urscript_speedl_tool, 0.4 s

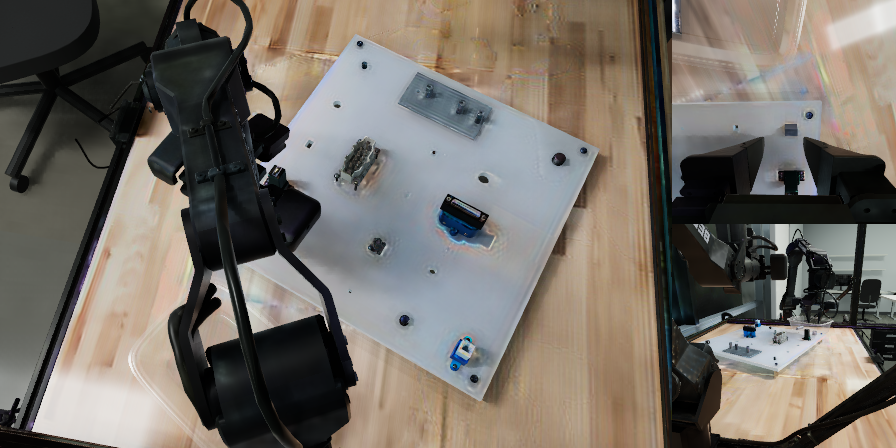R -104 615 271, 0 100 -6, -85 3 53, 39. Camera 708, 1 92 40, 100 -1 0

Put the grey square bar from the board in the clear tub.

speedl(in_tool([-0.013, 0.012, 0.019, 0.00, -0.04, -0.03]), a=5)
rq_move(126)
